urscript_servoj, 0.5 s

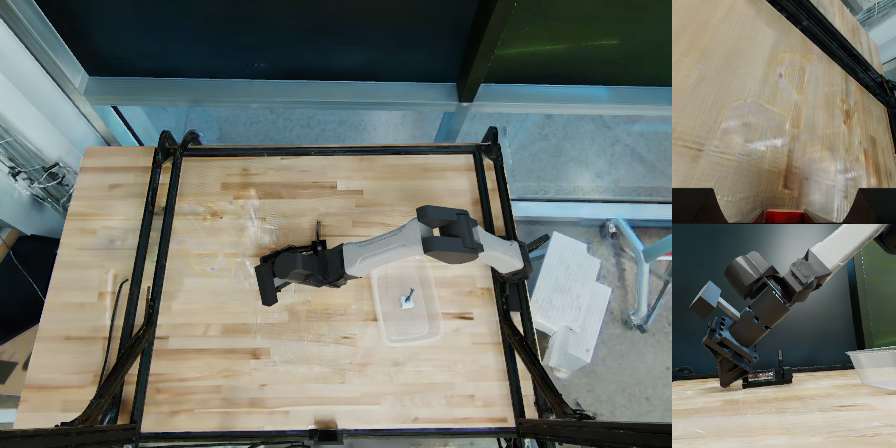R joints 5 136 95 2 21 -32, 591 -37 24, 76 -31 -58, 15 -78 61, 32. Camera 445 322 1072, -1 -40 -92, -100 1 0
servoj([0.0793, 2.3650, 1.6627, 0.0331, 0.3707, -0.5577])
rq_move(145)

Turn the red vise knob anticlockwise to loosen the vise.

servoj([-0.0120, 2.3595, 1.7808, -0.2025, 0.0403, -0.3437])
rq_move(193)
